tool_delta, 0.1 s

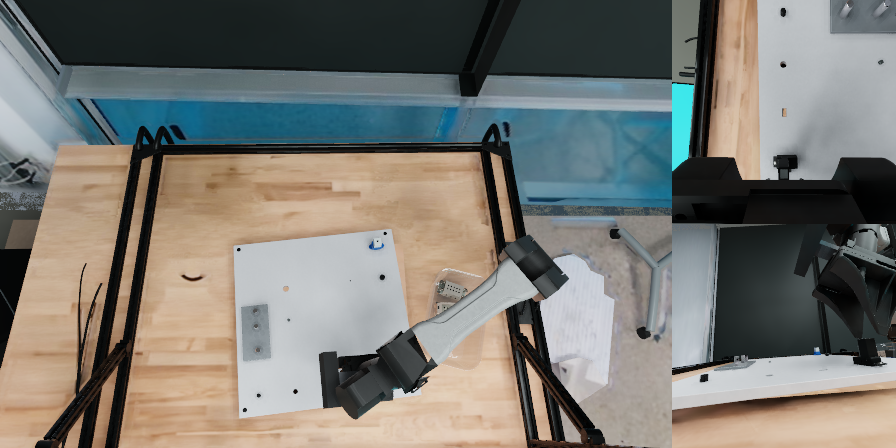R 88 973 83, -32 95 -2, -10 -2 99, 34. Camera 1057, 1 92 40, 100 -1 0

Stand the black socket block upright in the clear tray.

R502499518501502499499
